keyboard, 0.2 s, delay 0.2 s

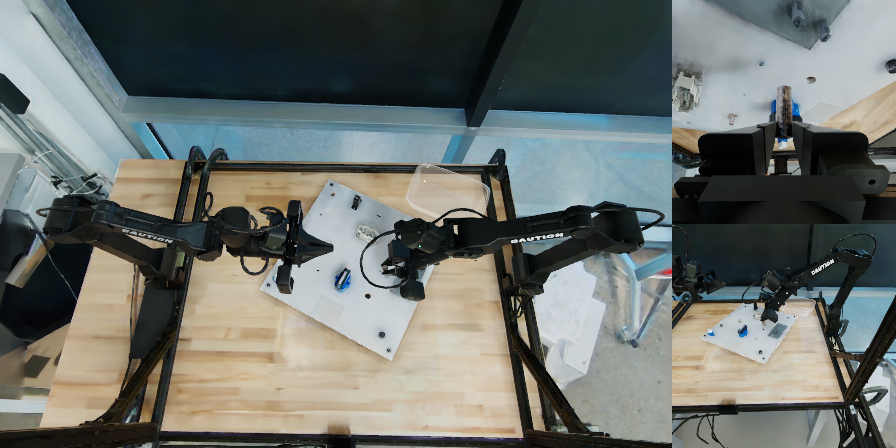R 124 903 308, -64 76 -4, 1 -4 -100, 16. Camera 1023, 0 90 43, 100 0 0

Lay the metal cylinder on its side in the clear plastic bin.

> d34 w36 k1 e4 l10 x16
